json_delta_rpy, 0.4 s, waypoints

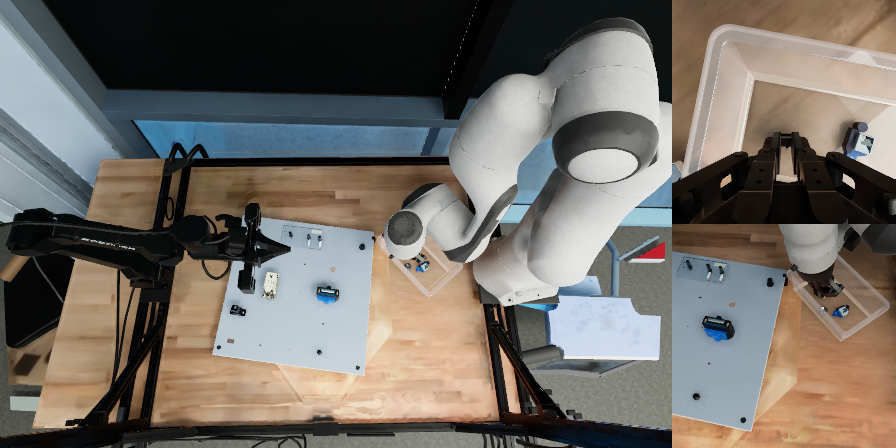R 252 -62 31, -17 -20 -97, -77 64 0, 10. Camera 451 300 1072, -1 -39 -92, -100 0 1

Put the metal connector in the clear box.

{"arm": {"position": {"x": 0.3, "y": 0.6, "z": -1.0}, "rotation": {"roll": 0.0, "pitch": -0.1, "yaw": -0.5}, "grip": 0.31}}
